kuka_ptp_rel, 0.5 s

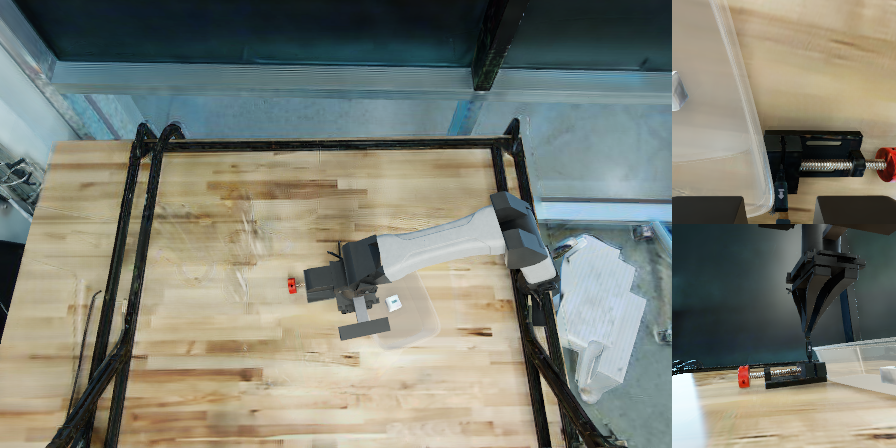R joints 9 119 102 -70 10 -92, 419 -7 102, 7 -17 -98, 98 20 4, 8. Camera 440 313 1065, 0 -40 -92, -100 1 0

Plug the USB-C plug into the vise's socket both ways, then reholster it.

PTP_REL {A1 -0.06, A2 0.65, A3 0.16, A4 -0.07, A5 0.10, A6 -0.20}
GRIP(0.0)
